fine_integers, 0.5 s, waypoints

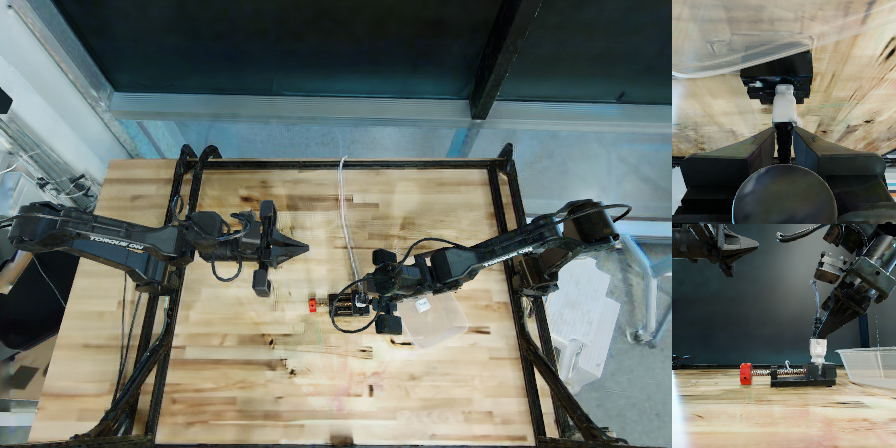R 410 55 88, 62 0 -78, -1 100 -1, 14. Camera 469 304 1018, 1 -43 -90, -100 -1 -1
41014,5481,8798,-175,24729,-18,1437

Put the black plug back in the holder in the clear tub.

40785,5485,11174,-171,24655,3,0
